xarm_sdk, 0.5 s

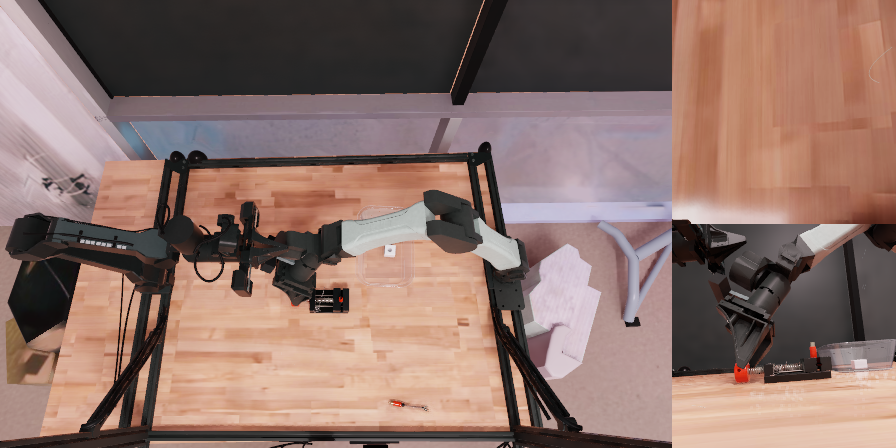R 536 63 28, 53 34 -77, -1 -91 -41, 29. Camera 441 312 1067, 0 -40 -92, -100 1 0
arm.set_servo_cartesian([536.0, 62.8, 28.3, -152.1, -28.9, -15.0])
arm.set_gripper_position(335)

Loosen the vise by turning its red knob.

arm.set_servo_cartesian([534.0, 61.8, 25.1, -141.9, -25.5, -19.3])
arm.set_gripper_position(502)
